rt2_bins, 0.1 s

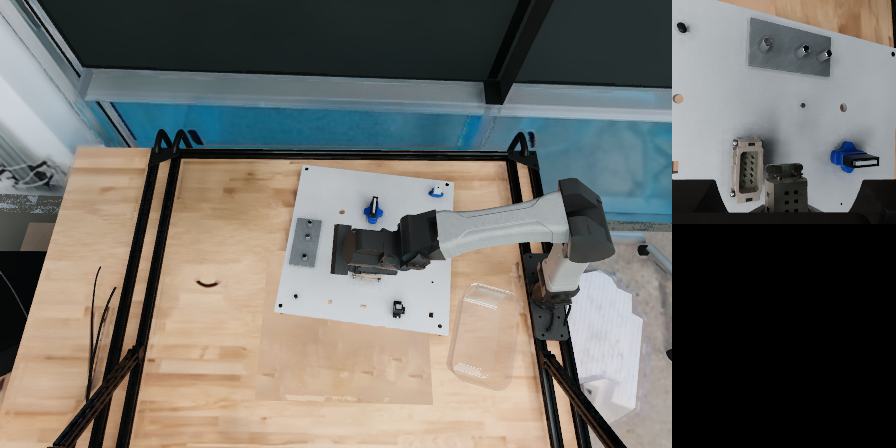R 373 -55 115, 33 -36 -87, -6 -93 36, 32. Camera 458 308 1039, 1 -42 -91, -100 -2 0

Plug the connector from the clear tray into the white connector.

0 130 131 126 125 129 127 255
